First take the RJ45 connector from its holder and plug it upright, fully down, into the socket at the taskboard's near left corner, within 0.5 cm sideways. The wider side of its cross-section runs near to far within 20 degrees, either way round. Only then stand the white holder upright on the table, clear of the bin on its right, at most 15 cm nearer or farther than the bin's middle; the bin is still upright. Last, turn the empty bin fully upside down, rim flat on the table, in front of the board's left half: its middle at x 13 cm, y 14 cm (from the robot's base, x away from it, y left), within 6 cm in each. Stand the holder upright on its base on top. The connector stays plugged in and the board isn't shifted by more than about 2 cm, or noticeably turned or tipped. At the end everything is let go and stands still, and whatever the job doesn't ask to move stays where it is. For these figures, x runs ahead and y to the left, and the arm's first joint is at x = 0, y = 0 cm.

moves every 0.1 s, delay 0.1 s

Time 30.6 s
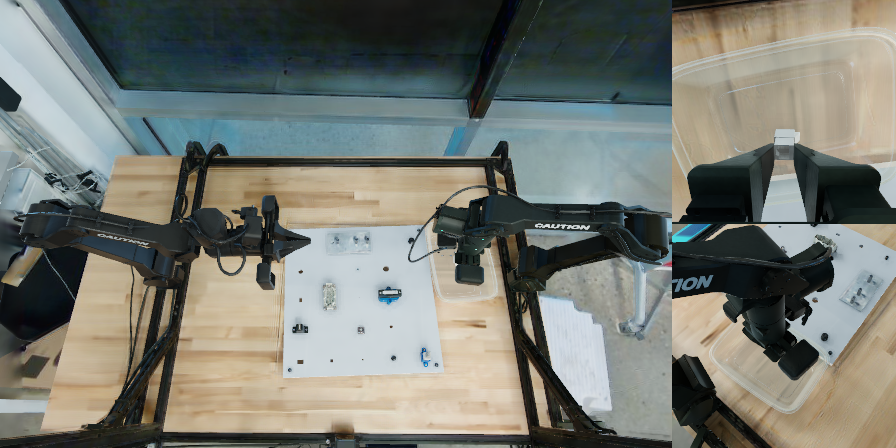C566 R581735335499600502487501401016

R490485531
R490494532
R490496533
R489498535
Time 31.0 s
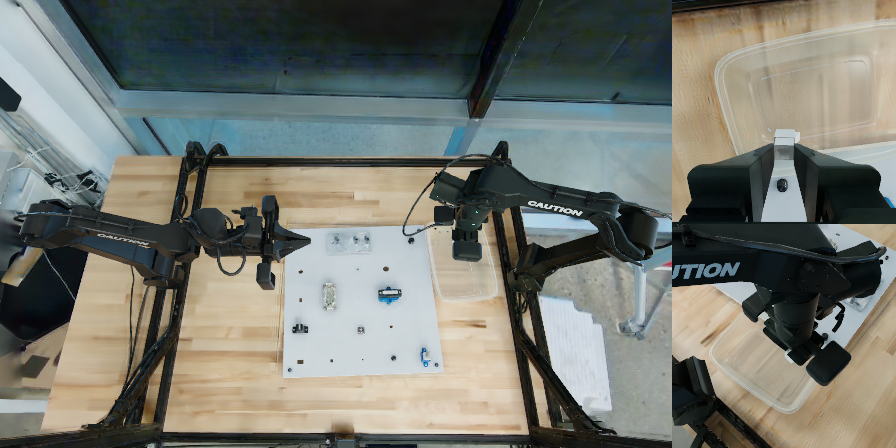C566 R578731347500600501487501401016

R489499534
R490499533
R490499534
R489498534
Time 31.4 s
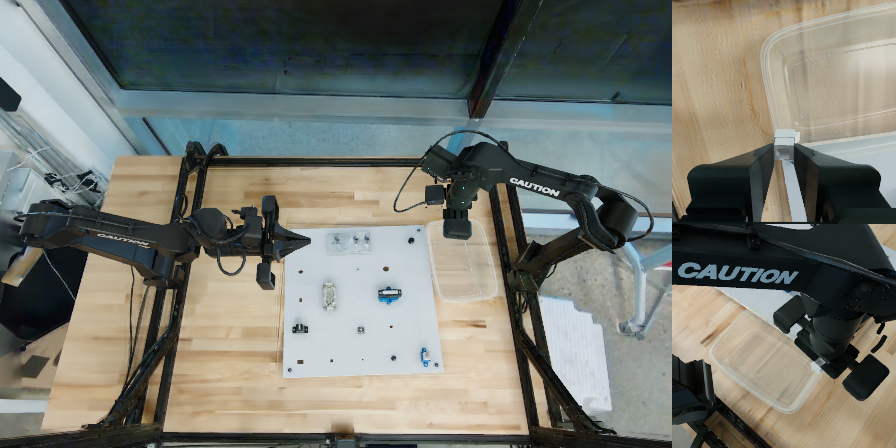C566 R574731361500600500487500401016

R490505533
R490512532501500500490
R492512524
R495519514
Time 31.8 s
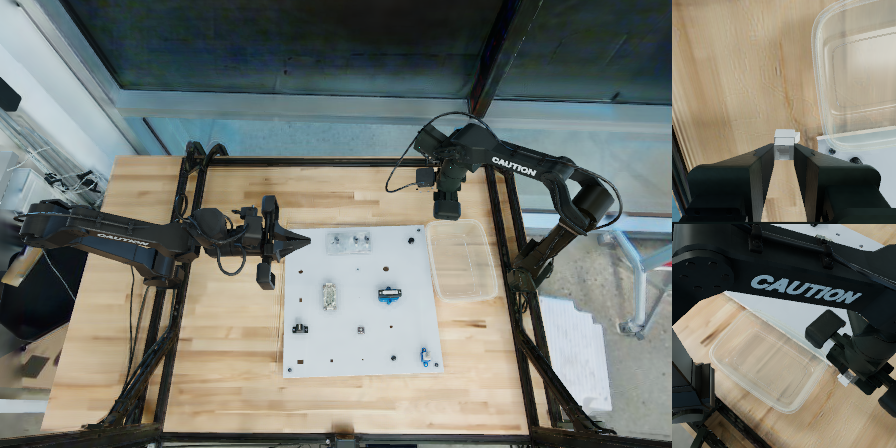C566 R570735373499600501487500401016

R497528507
R499535503
R499535502
R500525501
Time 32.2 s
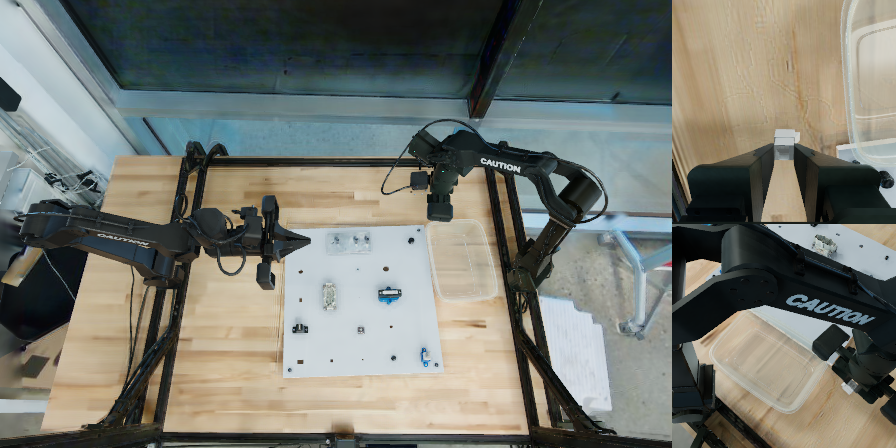C566 R570747374500600500487500401016

R499514501
R499507501
R500505500
R500503500
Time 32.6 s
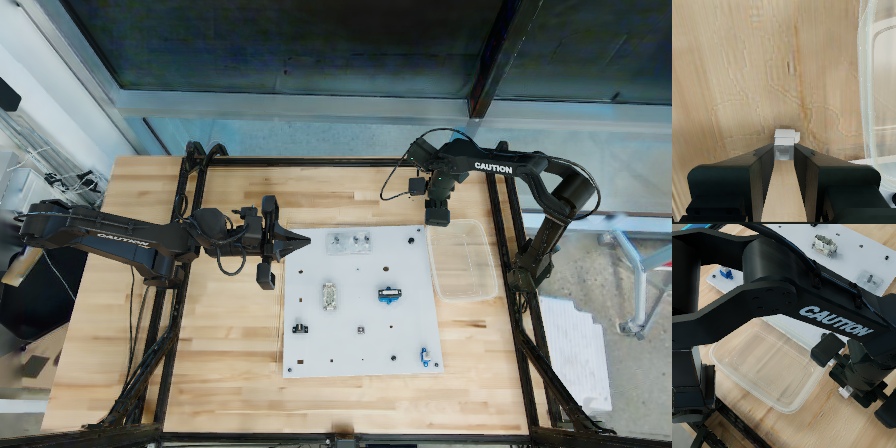C566 R570752375500600500487500401016

hold
R500501500500500500521
R500500500500500500521
R500500500500500500517
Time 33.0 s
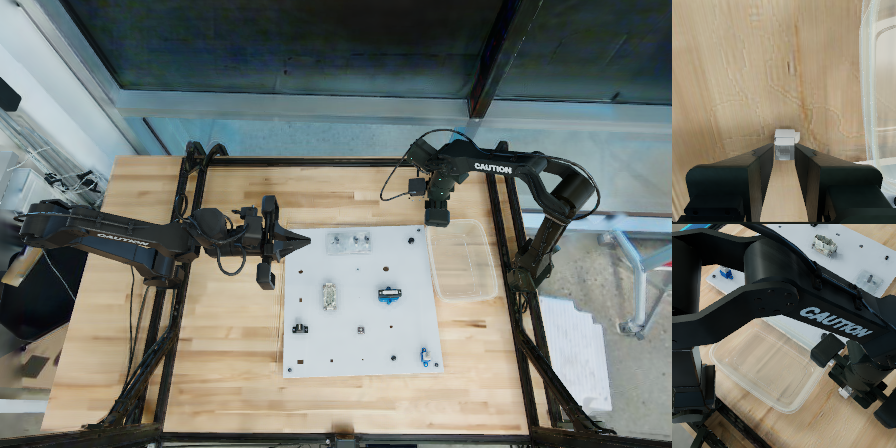C566 R570752375500600500487500401032

hold
hold
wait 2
R500489500
R500478500
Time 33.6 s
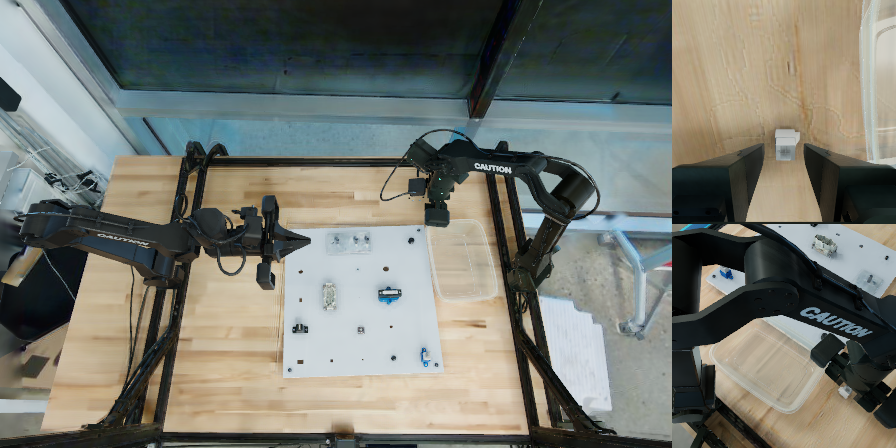C566 R569751375499600501487501401035

R500466501
R500461500
R500475500
R500491500
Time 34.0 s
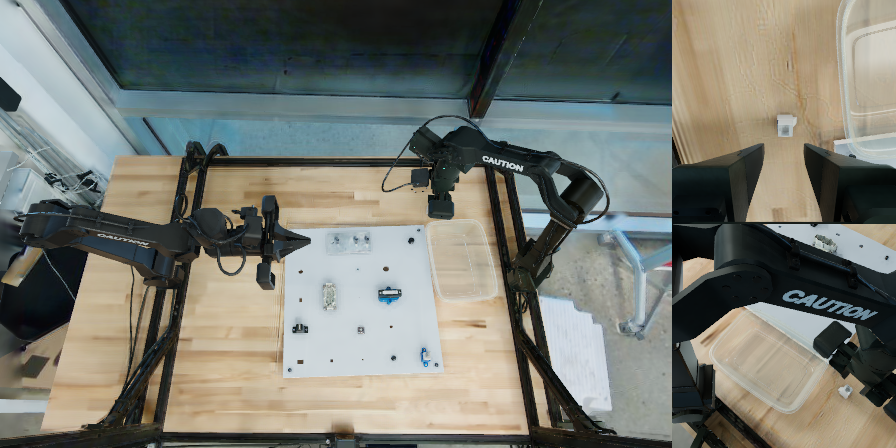C566 R570738374500600500487500401035

hold
hold
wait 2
R503494487501500500500
R507488473502499501500
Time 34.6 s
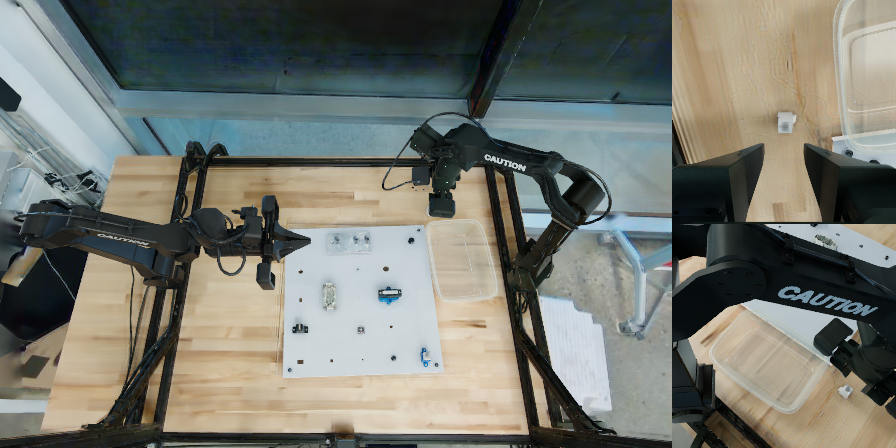C566 R570738374499600501488501401035

R509487467503499500500
R509493467505499500500
R509498466507498501500
R509501465507497501500
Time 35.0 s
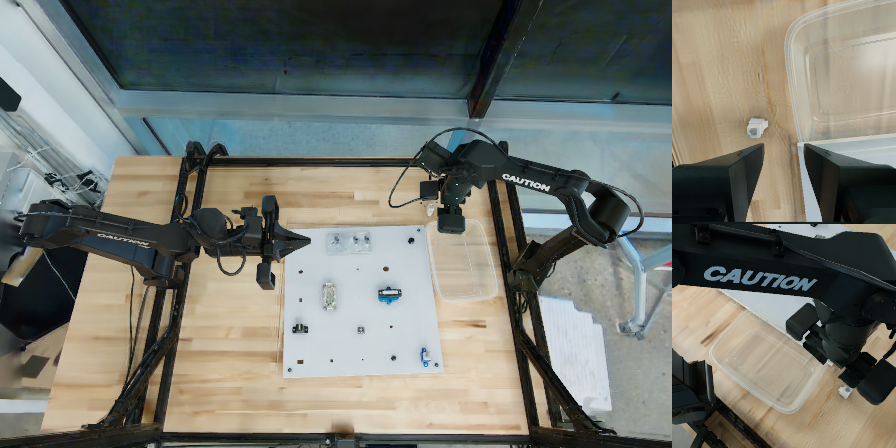C566 R573734360499600508490507401035

R509501465507497501500
R509501465507497501500
R509501465507497501500
R509501465507497501500
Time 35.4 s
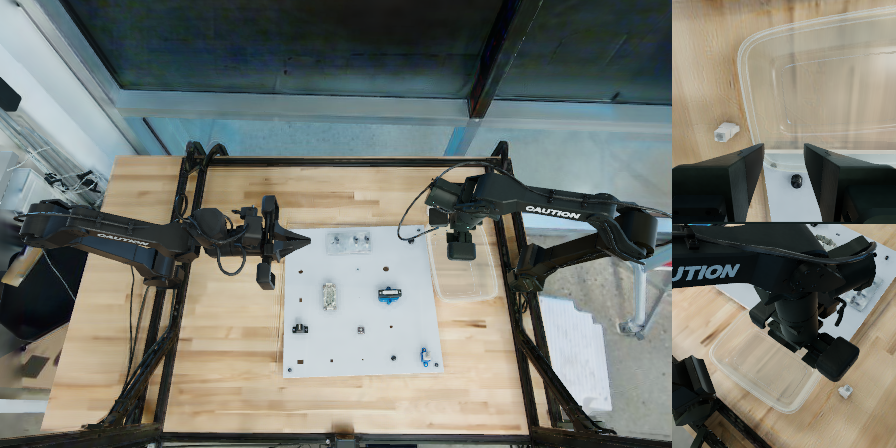C566 R576734346497598518495518402035

R509501465507497501500
R508500465507498501500
R508500465508497501500
R509501464508497501500
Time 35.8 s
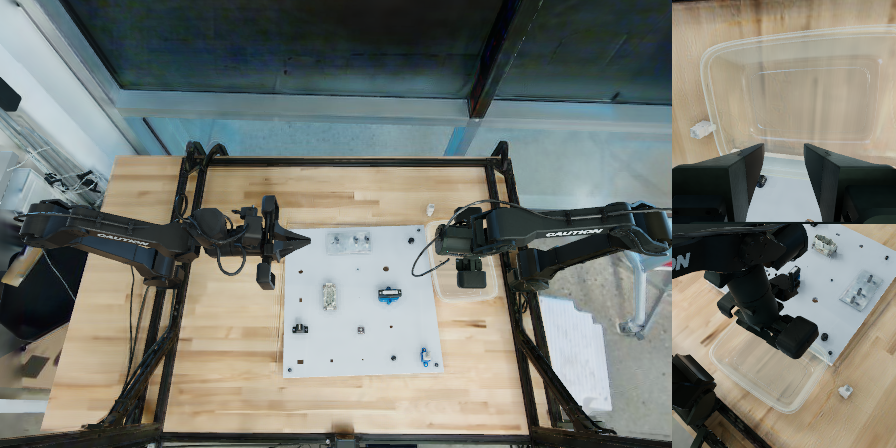C566 R580734332494596528499528404035

R509501465507497501500
R509501465507497501495
R508501466507498501500
R507501470507497501500
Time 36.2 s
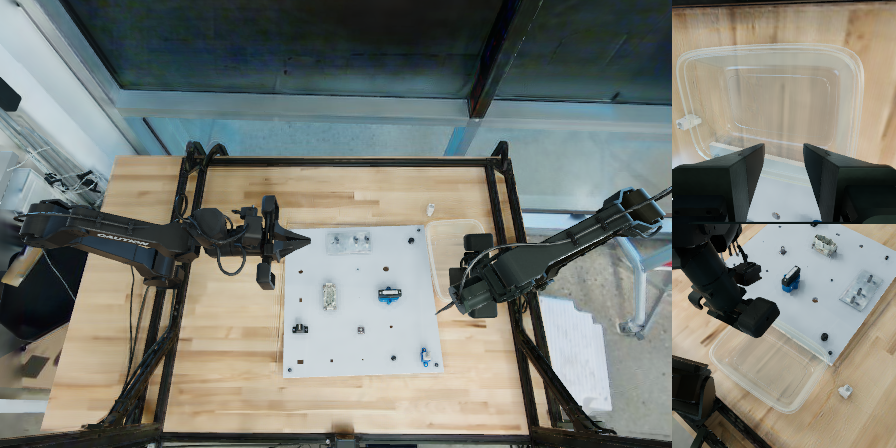C566 R583734318491592538503538408031

R505500479504499501500
R504504484503499501500
R502507487503499501500
R502508488
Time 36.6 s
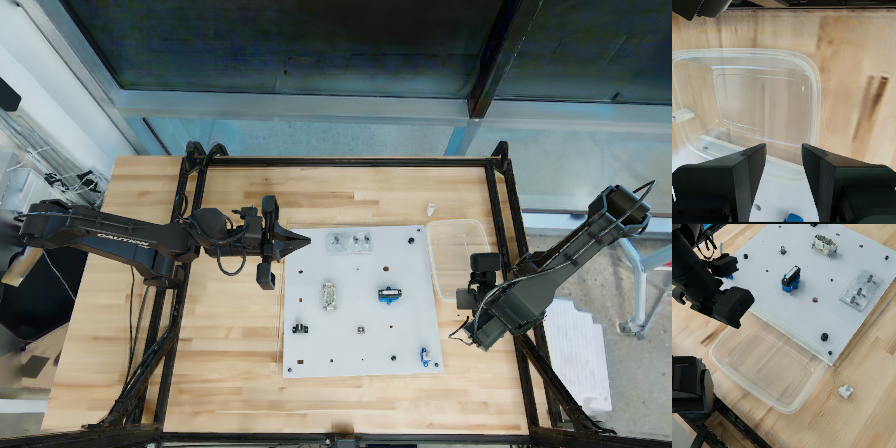C566 R584736310489590543504543410031

R501506490502499500500
R501505492
R501504493
R500503495501500500500
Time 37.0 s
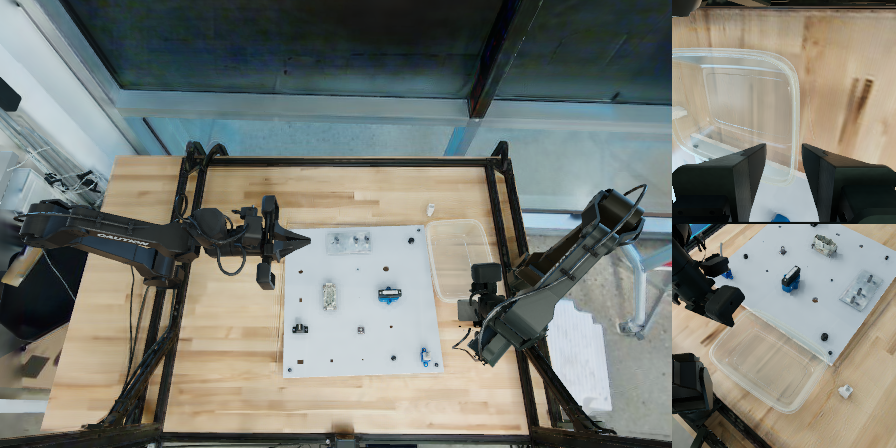C566 R584738307488589544505545411031

R500503495
R501503495501500500500
R501503495
R500502496501500501500
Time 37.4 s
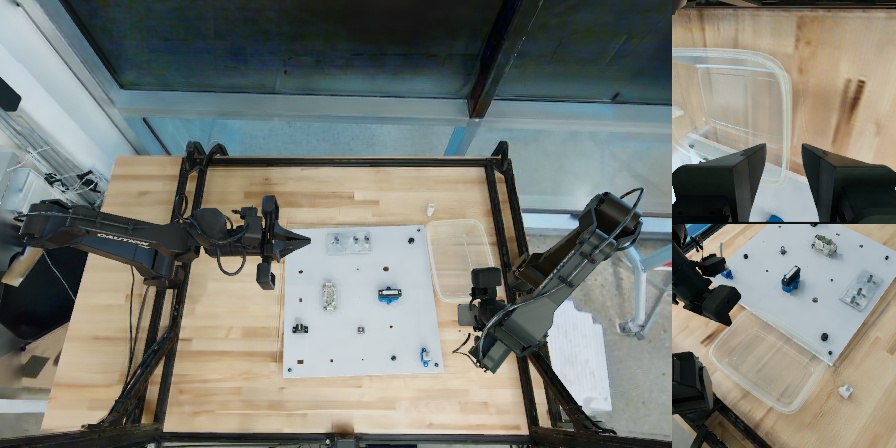C566 R585739305488588545505546411031

R500501498
hold
hold
hold
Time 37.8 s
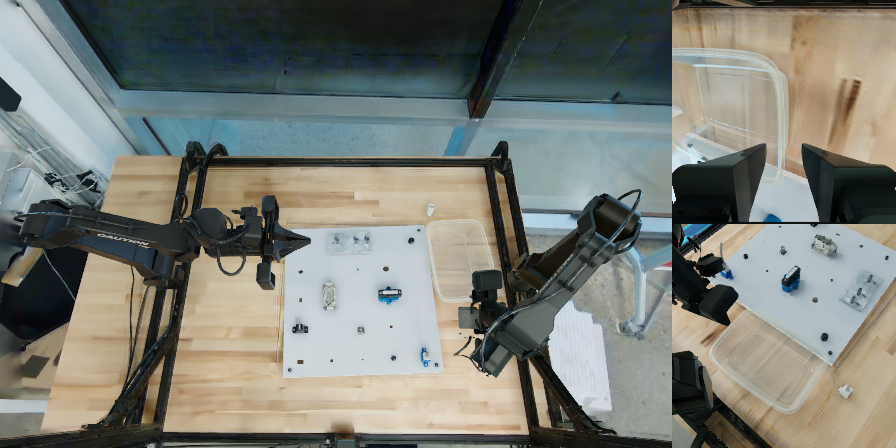C566 R585739304487588546505547412031

R499508504
R498516508
R498516508
R498511505
R499506504
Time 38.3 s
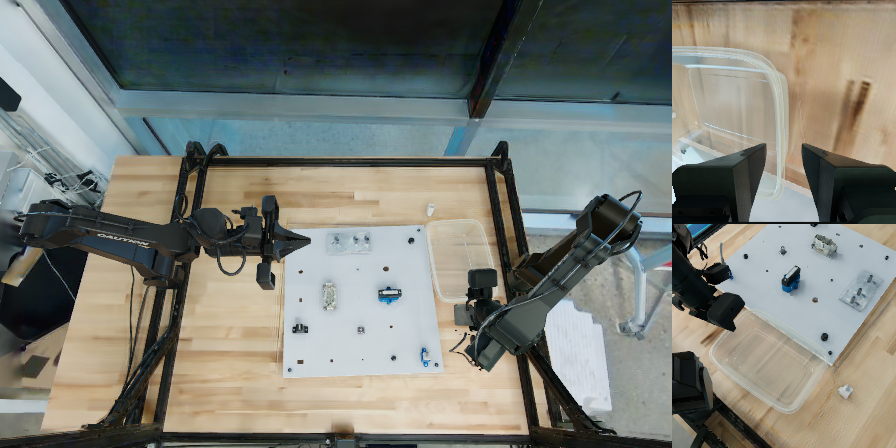C566 R584745307487588546504547412031

R500504502
R500503501
R500502501
R500501501500499500469
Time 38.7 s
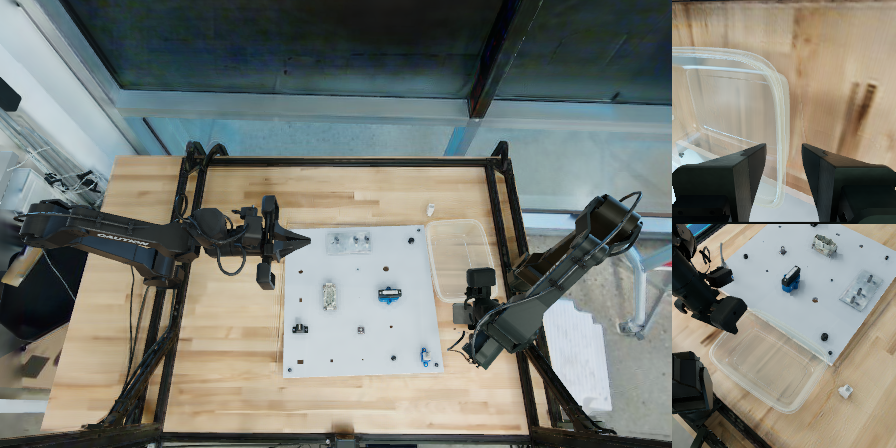C566 R584746307487588546504546412031

R500500501500500500469
R500500500500500500481
R500500500500500500494
R500500500500500500494
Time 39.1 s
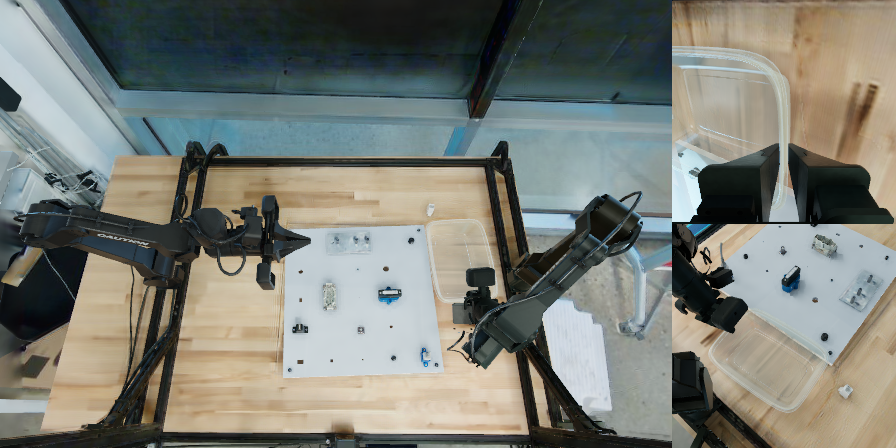C566 R584746308487588546505547412006

R500500500500500500494
R501493497497500500494
R502487495495501499494
R504476490489501499494
R506467486484502499494
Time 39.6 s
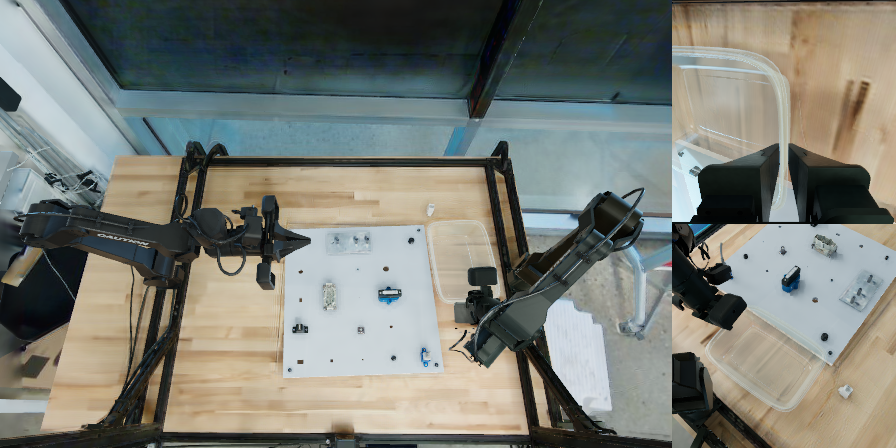C566 R584741306488591539504540408006

R504477490489501500494
R501492497496500500494
hold
hold
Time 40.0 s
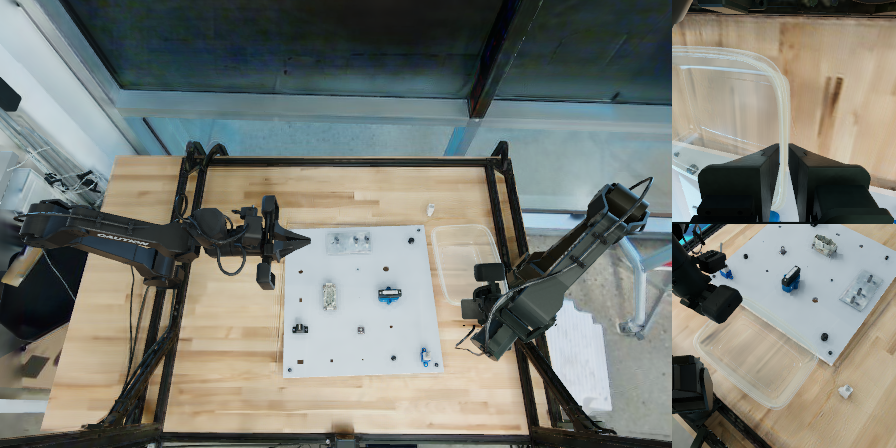C566 R585735303489595530503531405007

hold
R503488492493501500494
R506476484485502499494
R507470479480503499494
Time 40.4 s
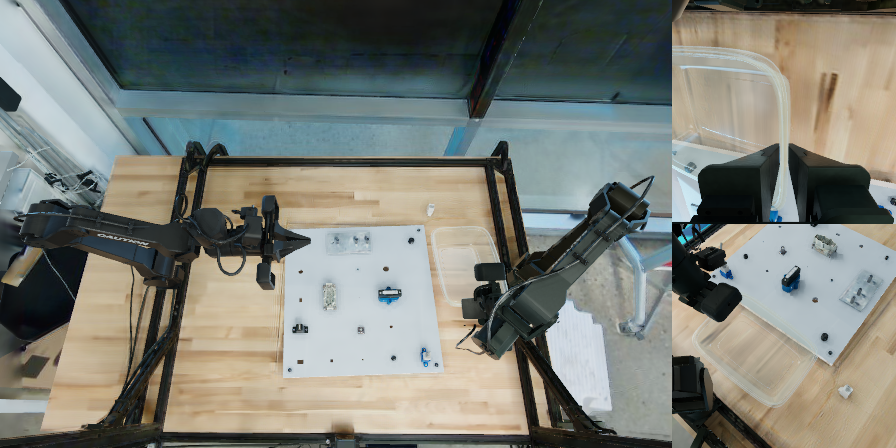C566 R586731300489597521502521402007

R507472480481502499494
R506473480481502500494
R506474479481502500494
R504476480481502500494
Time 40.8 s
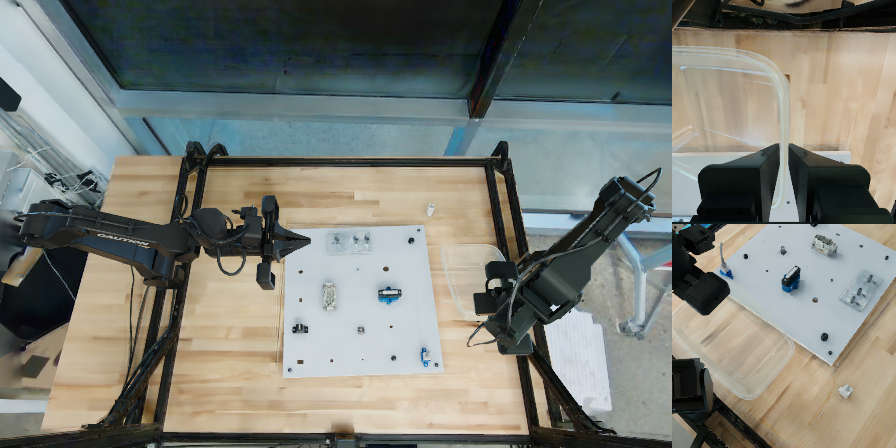C566 R589720292490599495499495400007

R502478480480501500494
R500480480480500500494
R500481480480499501494
R500483481481499501494
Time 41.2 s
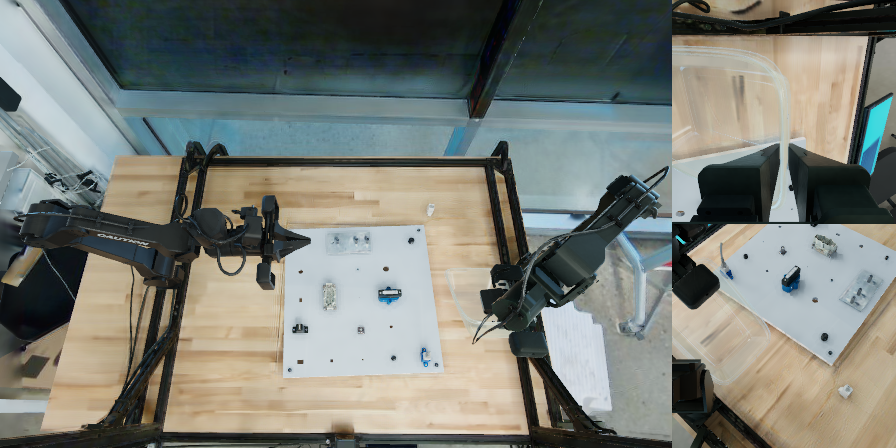C566 R589712284490595469498469405007

R500485482481500500494
R500487484481500500494
R500487485480500500494
R500487486480499500494
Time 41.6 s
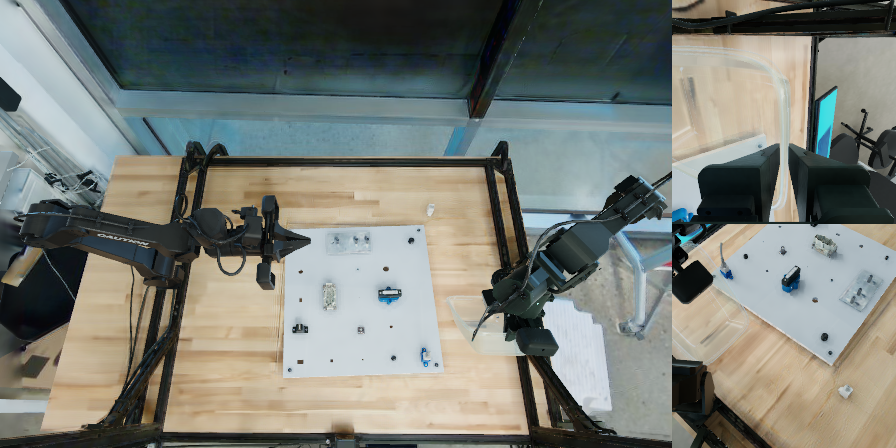C566 R589707277489583445497444417007

R500488486481499500494
R500488488481499501494
R500489490480500501494
R500492491480500500494
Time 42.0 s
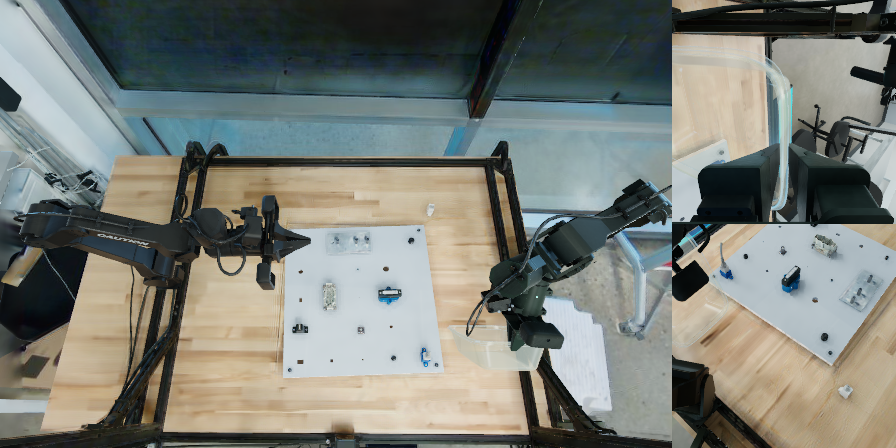C566 R589702272489565425498424435007

R500493492480500500494
R500497494481500500494
R500500495481499501494
R500505497481499501494
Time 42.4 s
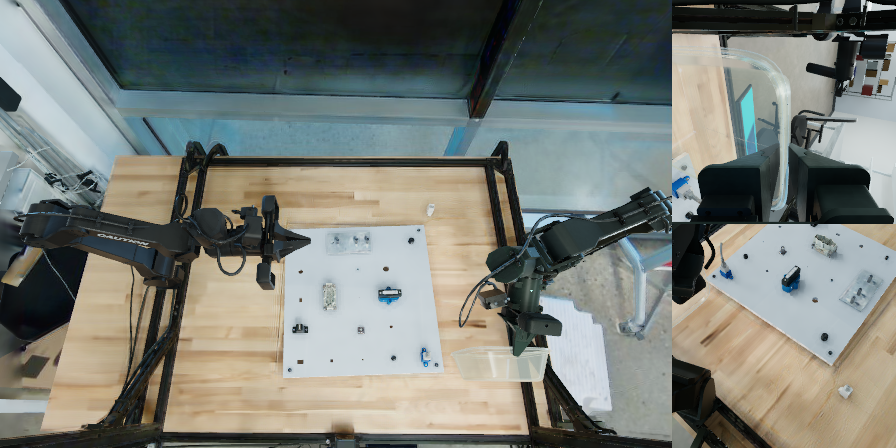C566 R589701269488542410498409458007

R501507498482499500494
R500505499488500500494
R500504499492500500494
R500505500493500500494
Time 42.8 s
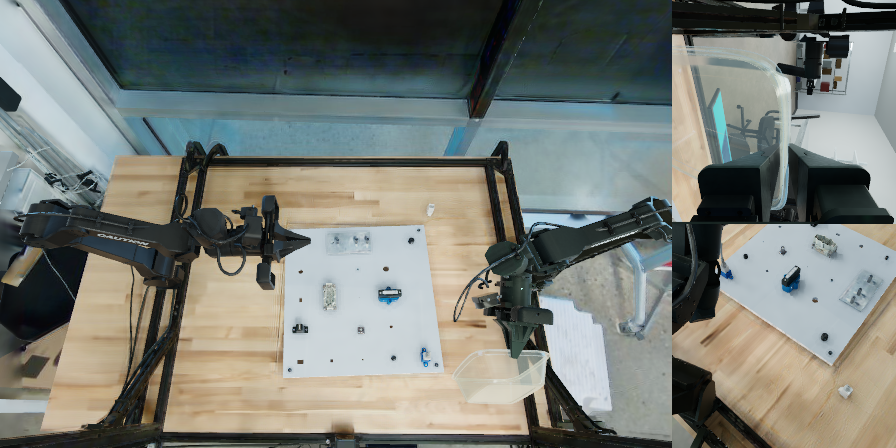C566 R588702268488524404499403476007

R500506500492500500494
R500505500492500500494
R500505500493500500494
R501503500495500500494
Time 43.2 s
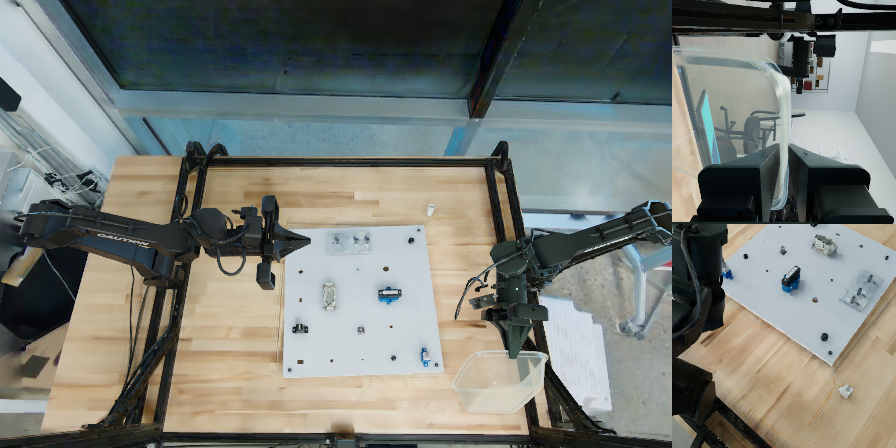C566 R588704268488513402498401487007

R500501500
hold
hold
hold
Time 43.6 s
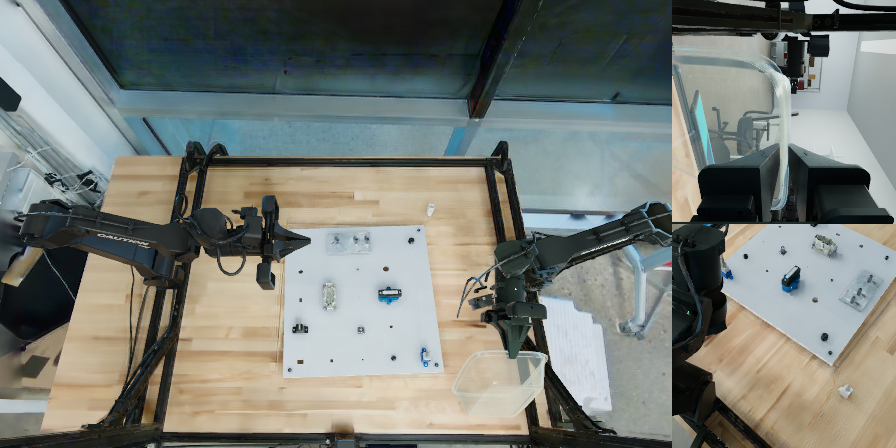C566 R589704268488511401498401489007

R500502500
R500504500
R500504500
R500504500
R500503500
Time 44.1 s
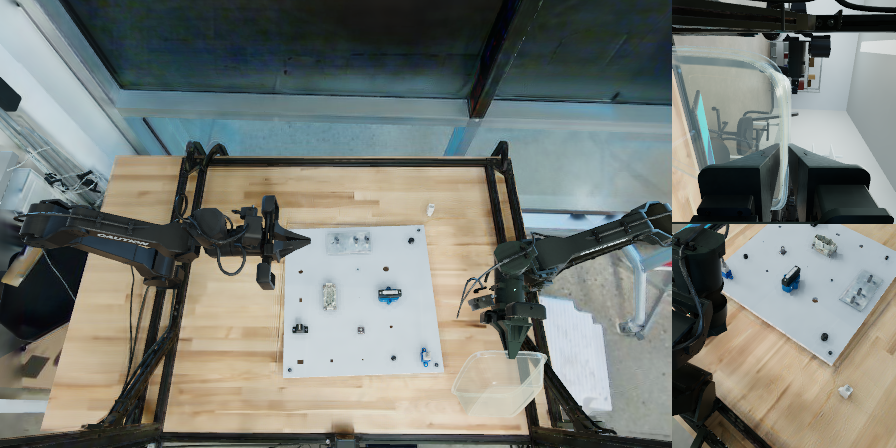C566 R589705268488511401499401489007

R500500500
hold
hold
hold
